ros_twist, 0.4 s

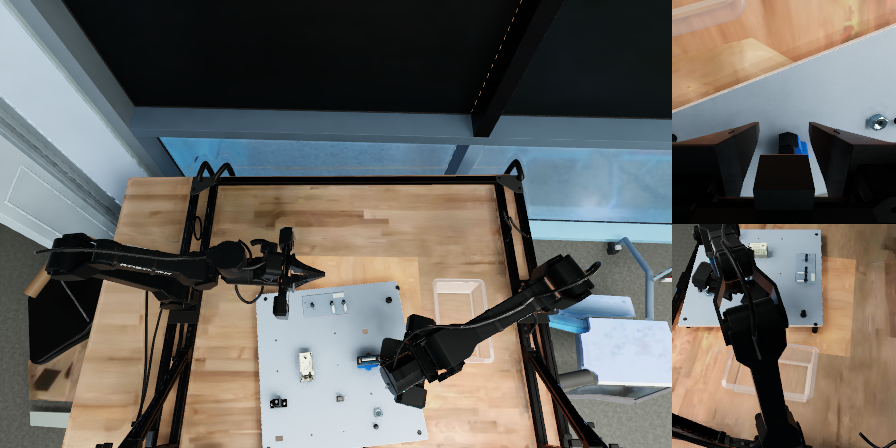R 339 168 97, 15 -1 -99, 22 98 2, 42. Camera 489 262 1089, 2 -41 -91, -100 -2 -1

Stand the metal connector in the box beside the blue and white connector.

twist: {linear: {x: 0.124, y: 0.069, z: -0.002}, angular: {x: -0.04, y: -0.12, z: 0.28}}
gripper: {position: 0.042}
